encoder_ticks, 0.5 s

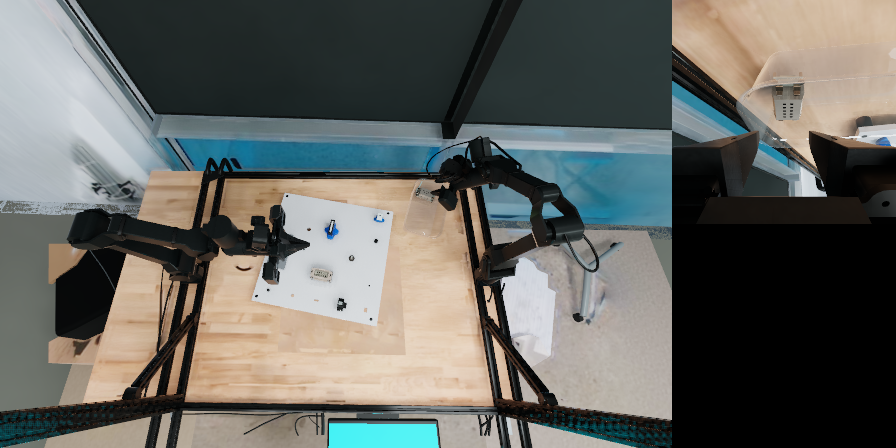R joints -80 85 45 -28 -31 -50, 142 -284 81, 57 -24 -78, 39 92 1, 45. Camera 455 297 1025, 2 -42 -91, -100 -2 -1
1142,3010,2559,1733,1693,1478,45

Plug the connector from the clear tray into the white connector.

1171,3044,2517,1823,1704,1509,44
